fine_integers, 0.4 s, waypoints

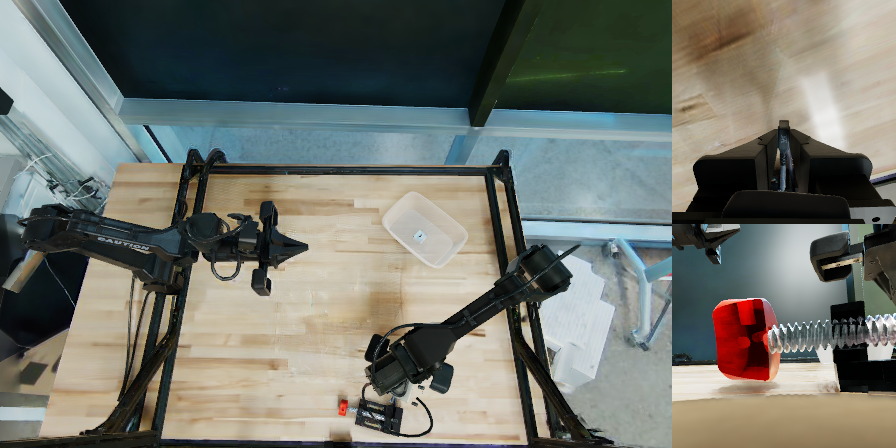R 320 200 52, 0 6 -100, -92 39 2, 10. Camera 470 299 1047, 1 -43 -90, -100 -1 -1
32000,20033,5245,-17168,25842,784,1004

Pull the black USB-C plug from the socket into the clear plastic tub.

31578,17369,9346,-17188,25719,764,0
